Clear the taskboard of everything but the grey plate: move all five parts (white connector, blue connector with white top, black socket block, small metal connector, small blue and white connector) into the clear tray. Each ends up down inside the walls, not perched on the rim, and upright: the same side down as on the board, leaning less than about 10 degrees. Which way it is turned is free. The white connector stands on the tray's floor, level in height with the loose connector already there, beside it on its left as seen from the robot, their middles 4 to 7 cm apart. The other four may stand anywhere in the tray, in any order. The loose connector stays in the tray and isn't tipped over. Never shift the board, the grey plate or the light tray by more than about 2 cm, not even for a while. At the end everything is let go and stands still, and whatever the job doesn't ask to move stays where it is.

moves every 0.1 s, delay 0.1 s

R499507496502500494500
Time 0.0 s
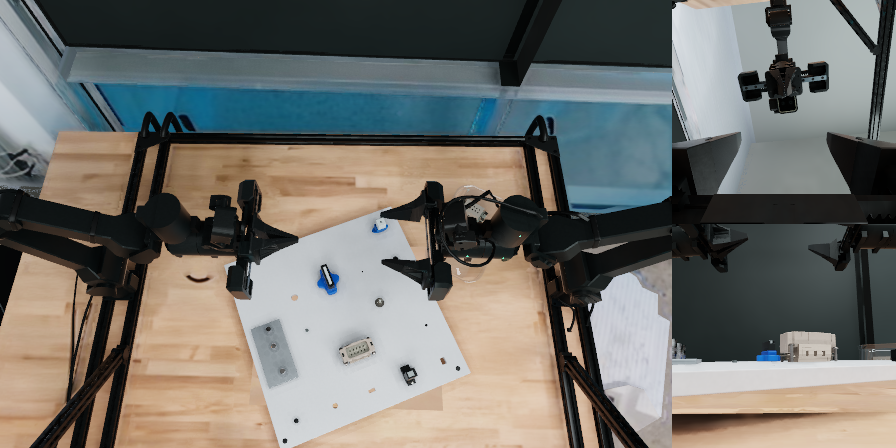C565 R520678329400498503497490400080

R497514491504500487500
R496517489505500483495
R496519487505499482495
R496520487506499481493
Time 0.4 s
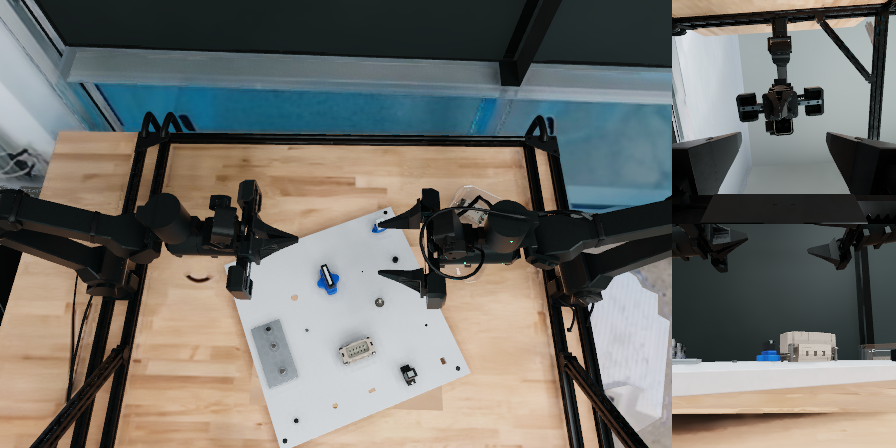C565 R518684325401516503496495400078

R497522487506498481495
R497520488505498482494
R497521488505498481500
R496521487505497480495
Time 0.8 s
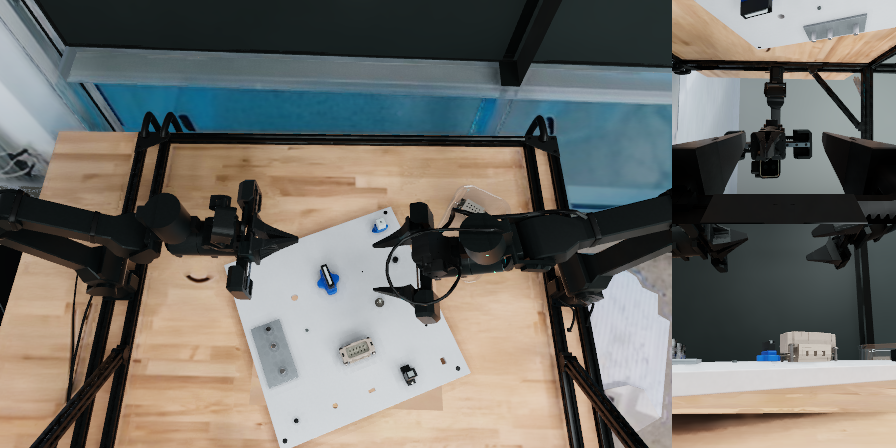C565 R517692320409541503498503400070

R497519487505497481500
R497520487505496481494
R497521487505496482500
R497521487504496481494
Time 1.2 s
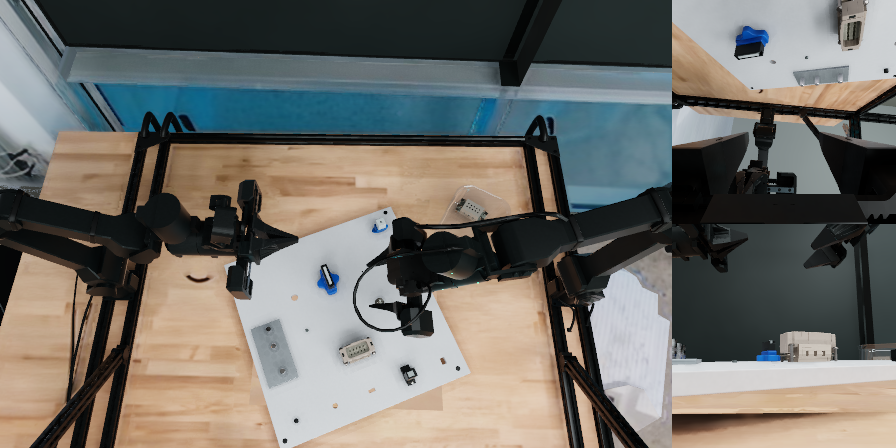C565 R516699316421561502503508400066

R497520487504496481500
R497519487504495481495
R497521486503495481500
R498521486503494481495
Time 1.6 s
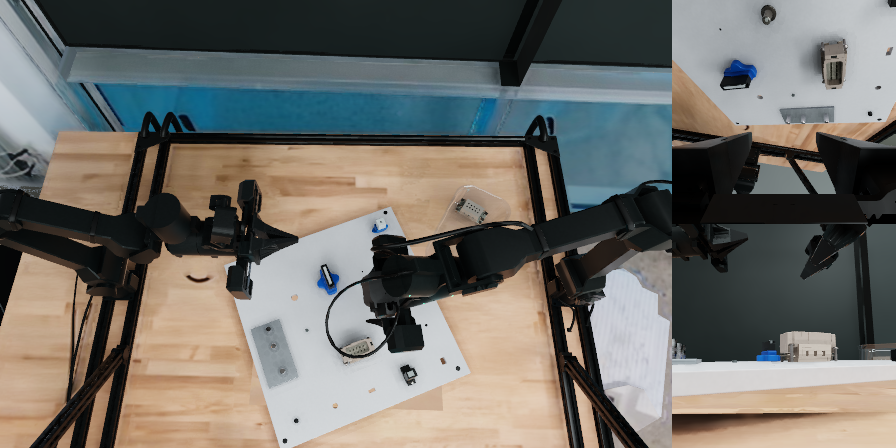C565 R515709310443582502513512402059

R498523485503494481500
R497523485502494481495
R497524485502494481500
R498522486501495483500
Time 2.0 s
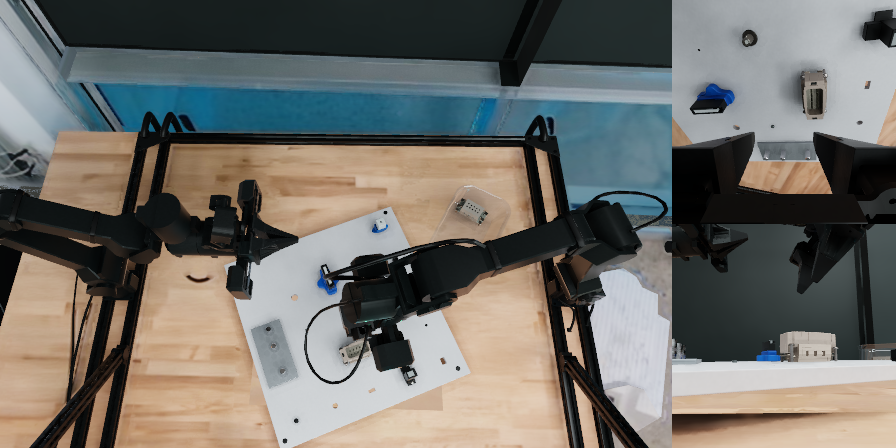C565 R513718304466594501523509403054

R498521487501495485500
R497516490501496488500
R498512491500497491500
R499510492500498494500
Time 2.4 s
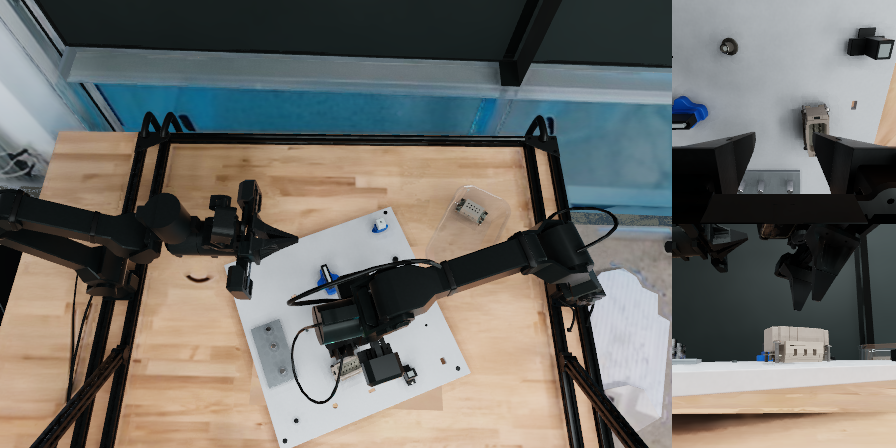C565 R512726300485599500531505405053

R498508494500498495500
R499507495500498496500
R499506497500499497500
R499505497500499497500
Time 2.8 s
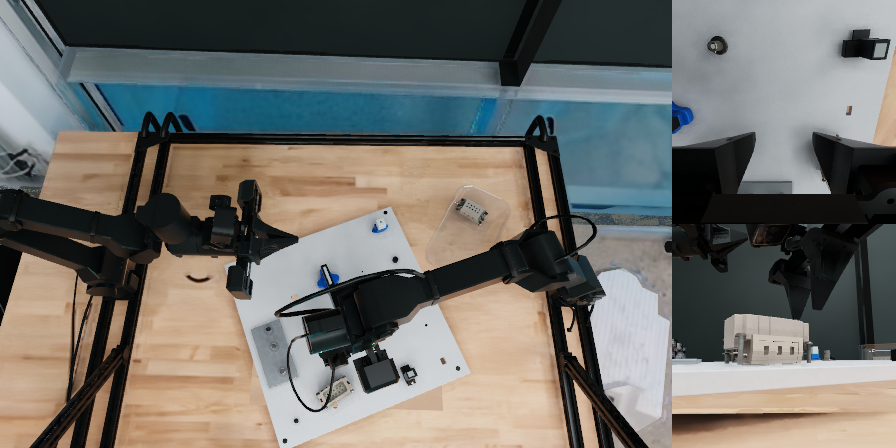C565 R512729298491600500533503406053

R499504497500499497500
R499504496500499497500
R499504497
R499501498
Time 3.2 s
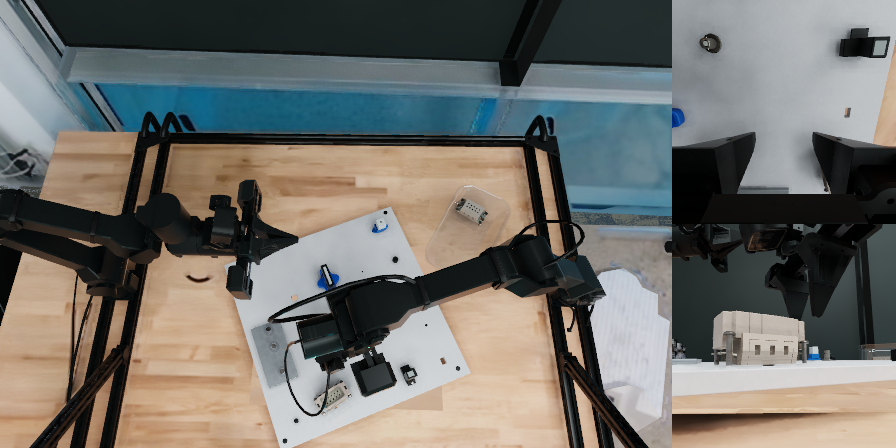C565 R512731296495600500534501406053

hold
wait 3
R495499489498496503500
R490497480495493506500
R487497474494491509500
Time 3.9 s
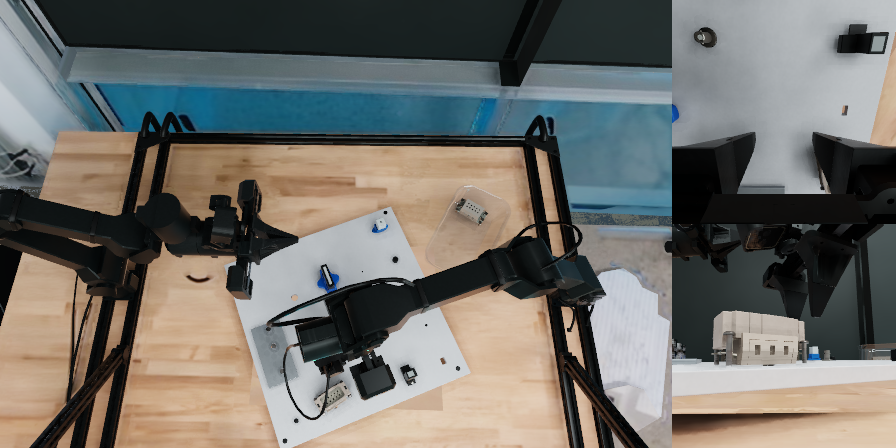C565 R510732294494600498537500407053

R486497472494491510500
R491498483497494506500
R493499485498495505500
R492500485497495505500
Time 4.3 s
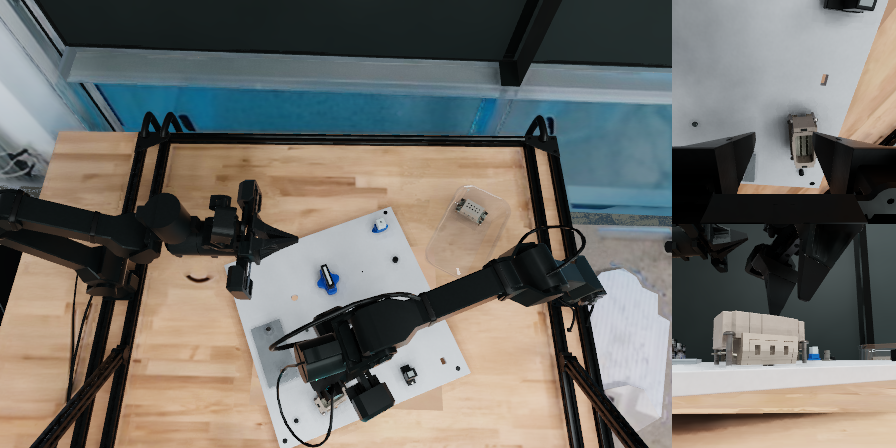C565 R506731285483598490546499411053

R491500483497495506500
R495500490498497503500
R496501493499499502500
R496503492499499502500
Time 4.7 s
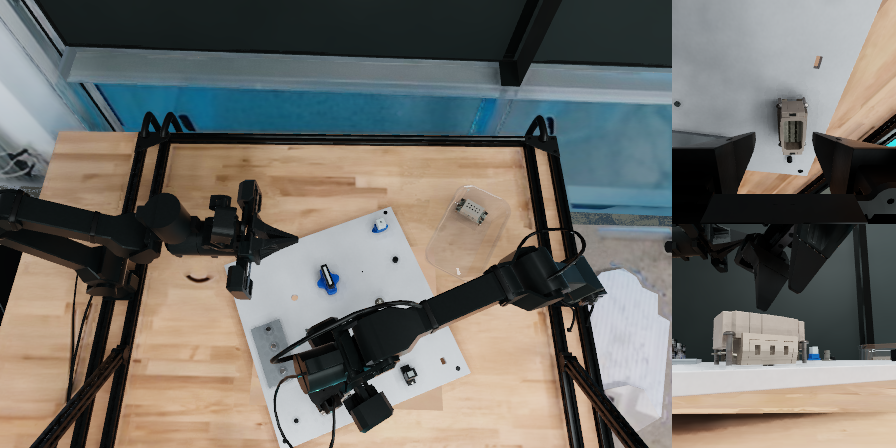C565 R503731280478597486551499414053

R496502491
R496501493500498502500
R497501495
R497501495499499502500
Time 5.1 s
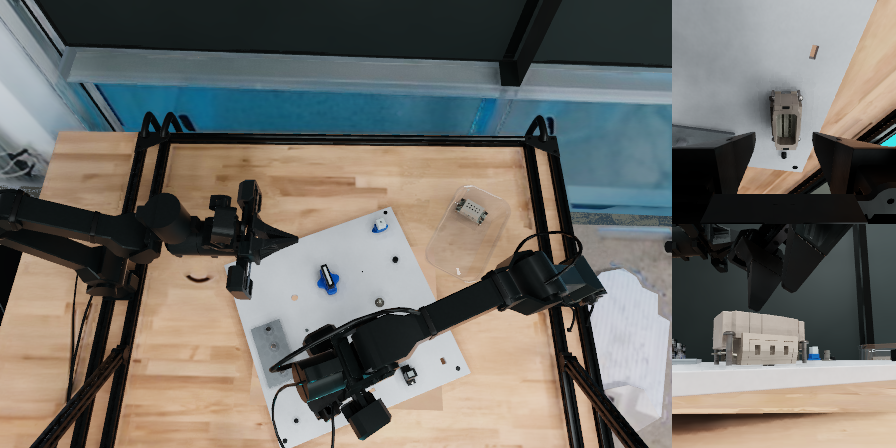C565 R501732276476596485553500415053

R497501495
R497502494500499501500
R498500497
hold
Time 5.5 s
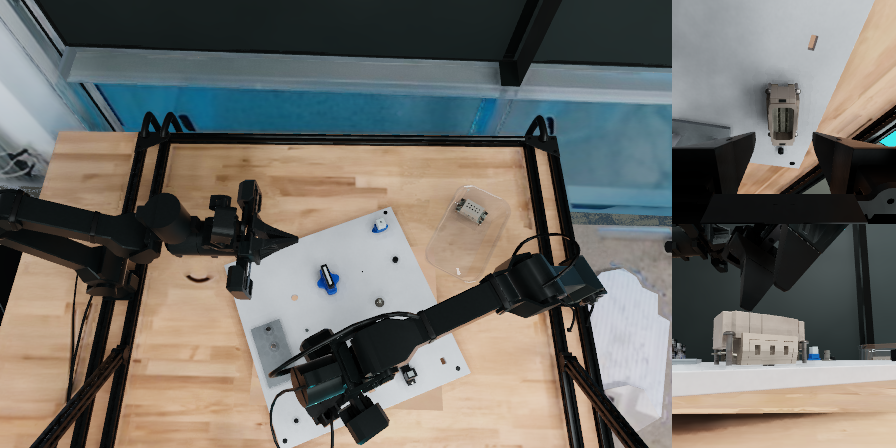C565 R500732274475595484554500416053

hold
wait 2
R500505500
R499511501
R498513501499500501494
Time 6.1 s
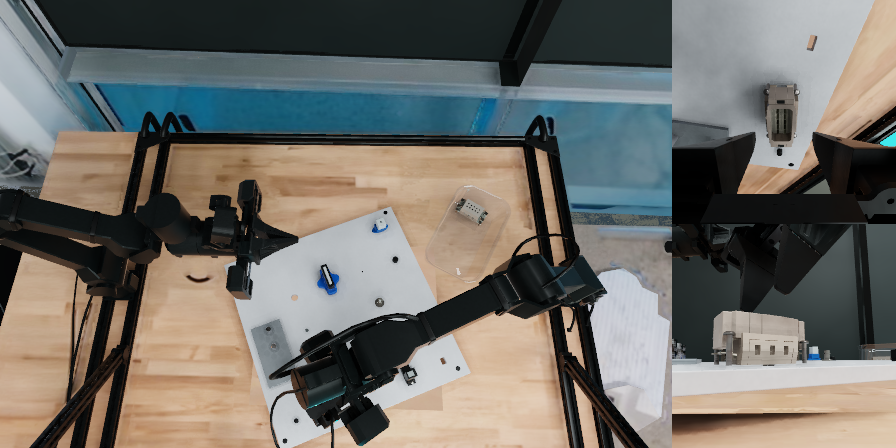C565 R500733274475596484554500416053

R500512500499500500494
R500509500500500500487
R500507499500500500490
R499504500500500501471
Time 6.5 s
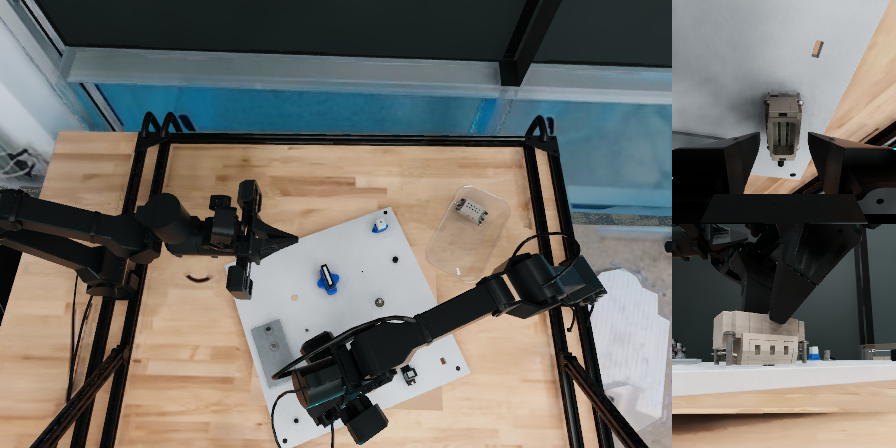C565 R500737275475595484554500416044

R499502500499500500475
R500493500500500500485
R500484499500500500488
R504476504500500500488
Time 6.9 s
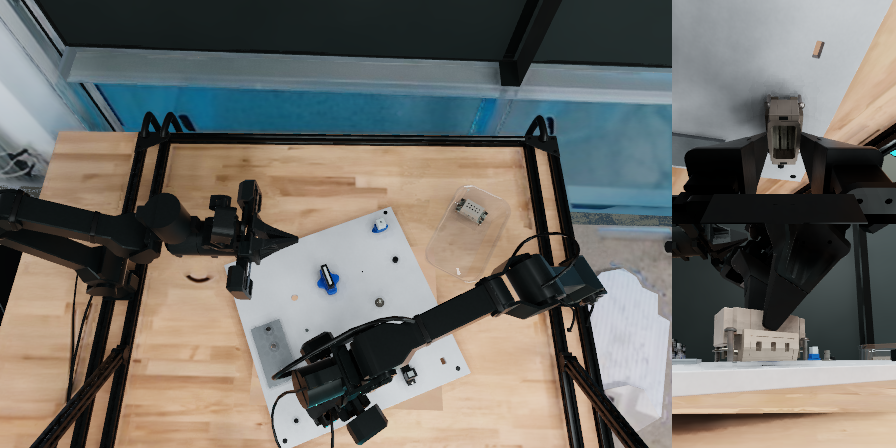C565 R500737275475595484554500416027

R507470510500500501488
R514469520
R521472526
R514485518
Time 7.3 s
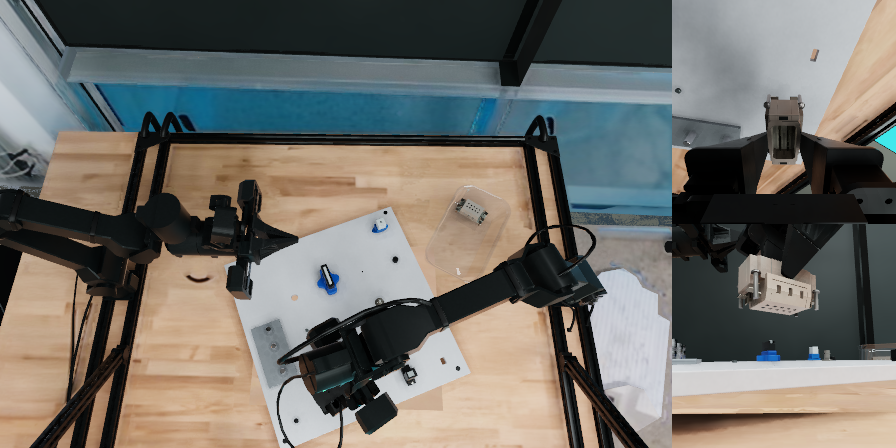C565 R504726280474595484554501416027

R504494505
hold
hold
hold
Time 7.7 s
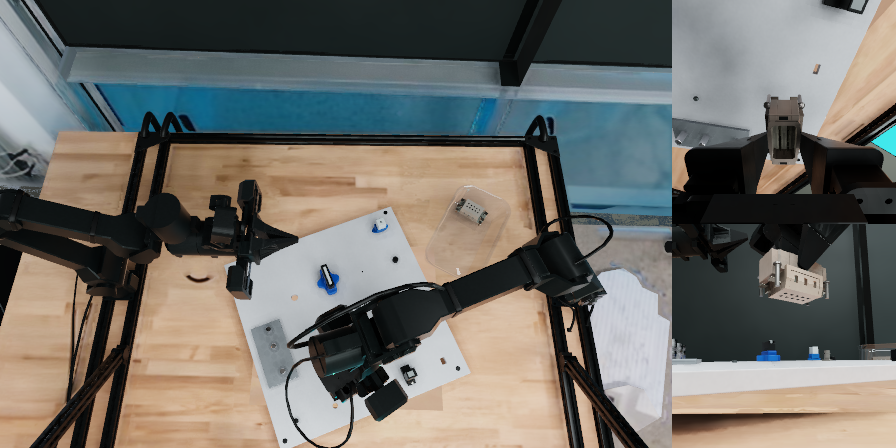C565 R507723283474595484554501416027

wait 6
R509501512500505499490
R518501522500509498490
R522503528500512498490
R522500528500512499490
R522500528500512499490
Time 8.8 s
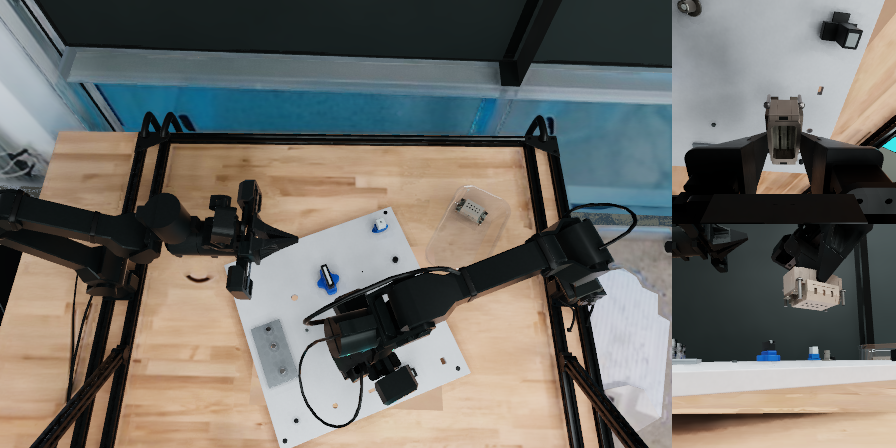C565 R514723291474596487544499410027

R522501527500512498490
R522503529501512498490
R522501528501512499490
R522501528501513499490
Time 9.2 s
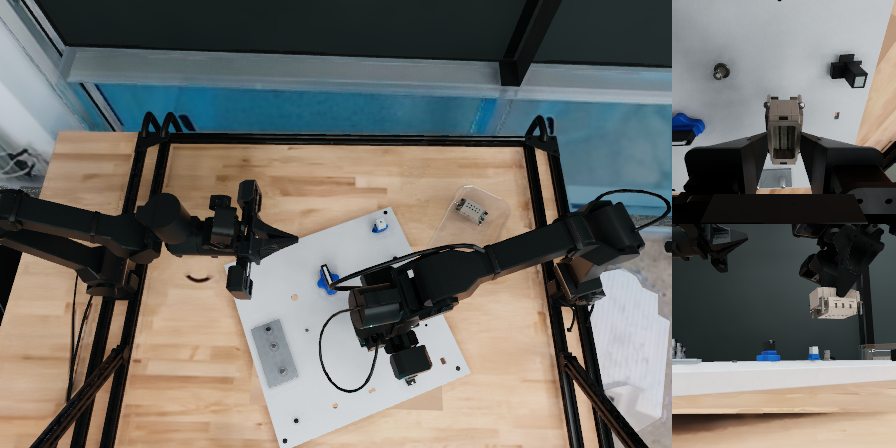C565 R522723301475596491530499405027

R521501528500513499490
R522501528500513500490
R522500529501513500490
R523502528501513499490
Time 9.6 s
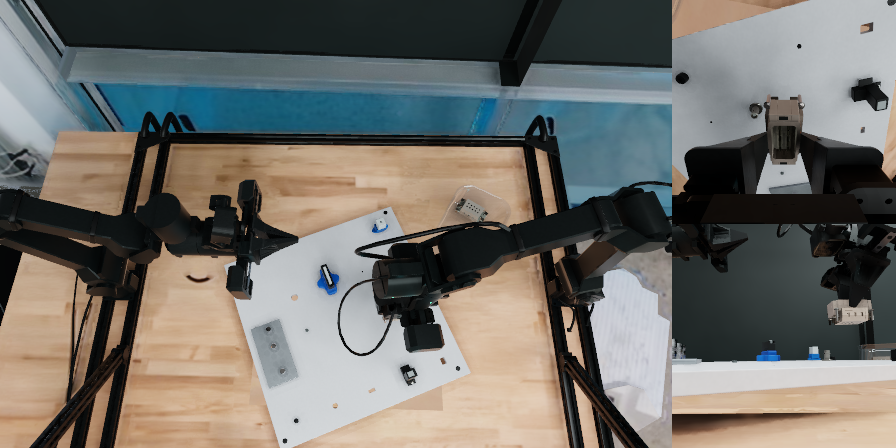C565 R531724312474597496513499401027

R522501528500514500490
R522501528500514500490
R522500529501514500490
R523500528501514500490
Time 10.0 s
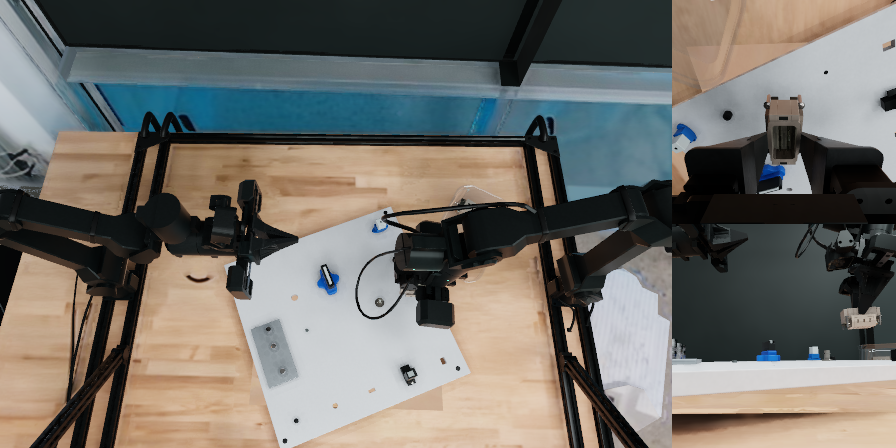C565 R541723324474597503491500400027

R522500527500514501490
R522501528500514501490
R523501528500513501490
R522501528501512501490
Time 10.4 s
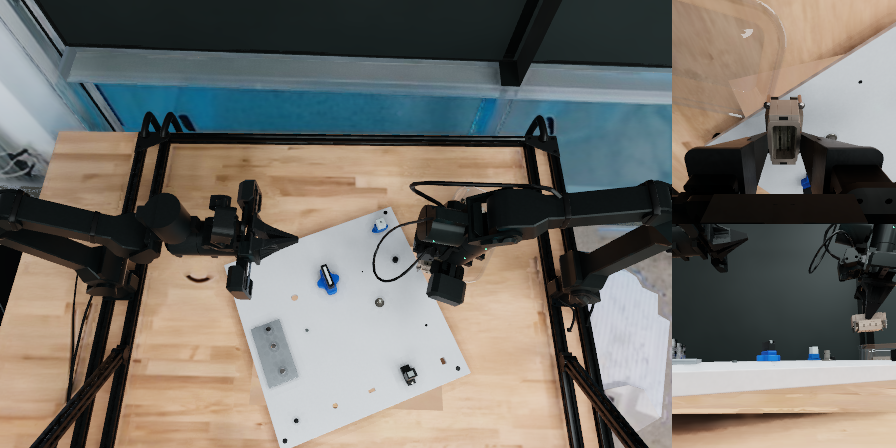C565 R550723335474596508472501404027

R522501527501511501490
R521500528500510501490
R523500528500510501490
R522500528500508501490
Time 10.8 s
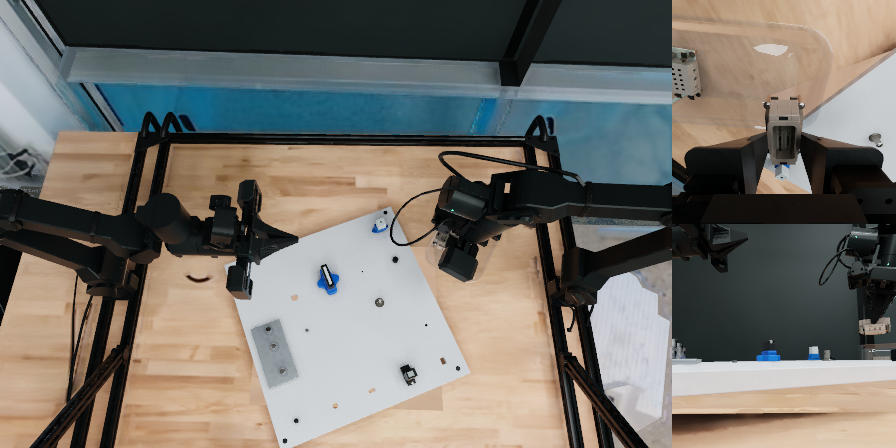C565 R560723347474596514456501410027

R522502527500507501490
R522507527501506501490
R521510526501506501490
R515519519500505501490
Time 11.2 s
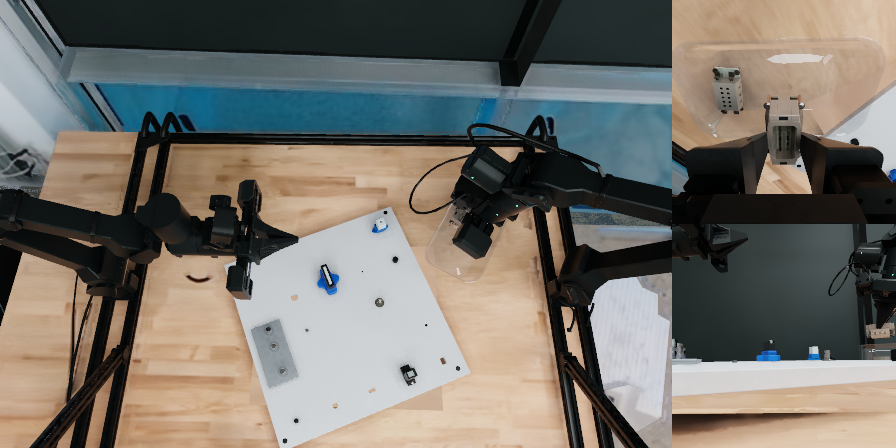C565 R569725358475595517447501415027

R509526512
R504518505
R501515502
R500518500
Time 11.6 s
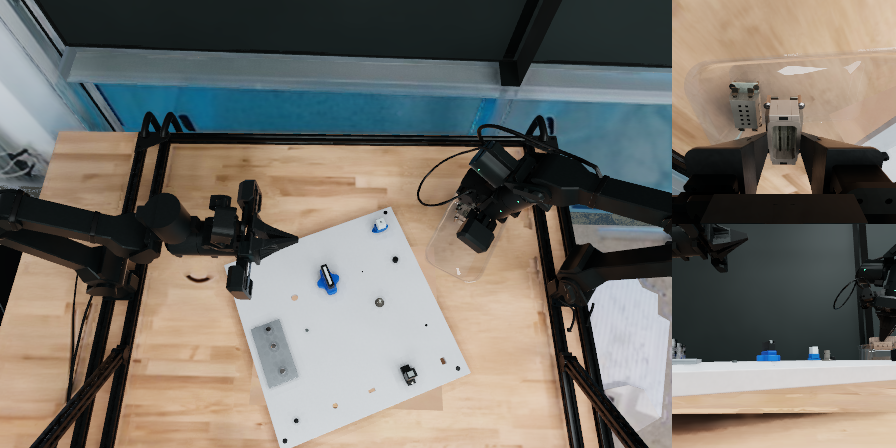C565 R572732362474595518445500417027

R500520500
R500513500
R500511499
R500509500
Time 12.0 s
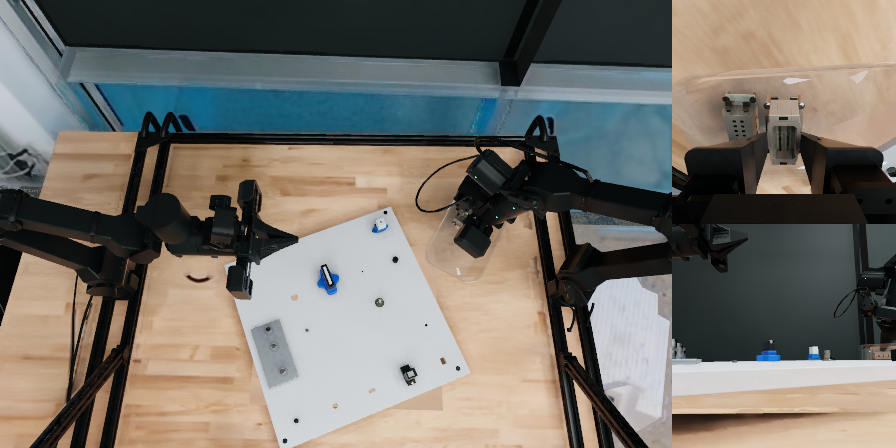C565 R572738362474595517445500417027

R500508500
R499507500
R500507499
R500507500
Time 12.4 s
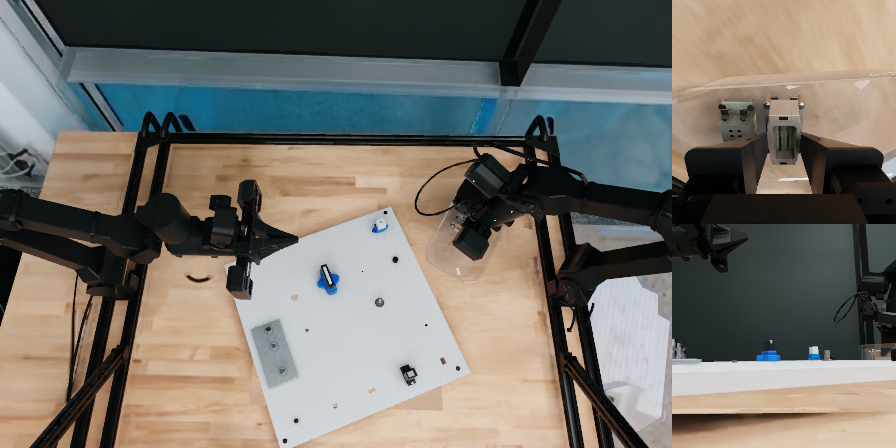C565 R572742362474595517445500417027

R500505501
R500505500
R500504500
R500502500
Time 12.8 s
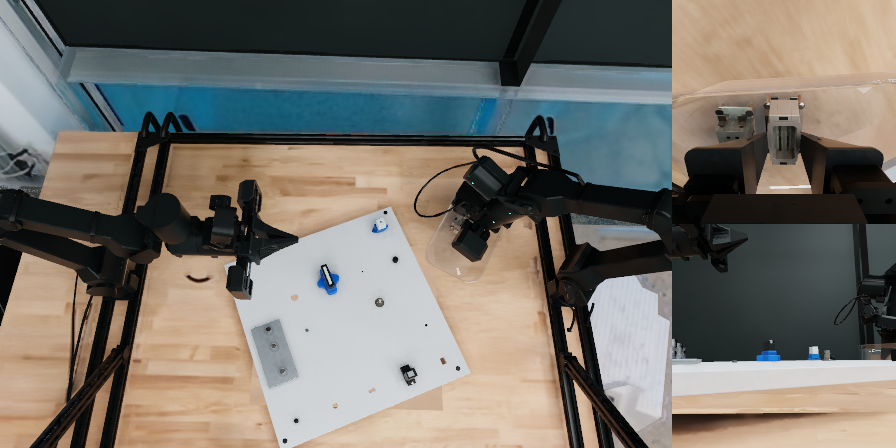C565 R572744362474595517445500417027

hold
hold
hold
R500501499500501500514
R500501499500501500507
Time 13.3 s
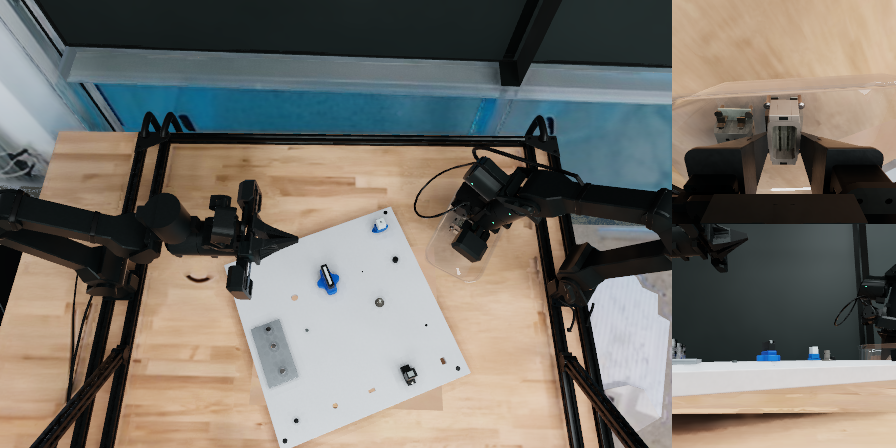C565 R572744362474595517445500417028

R500500500
hold
R500492501
R500487500
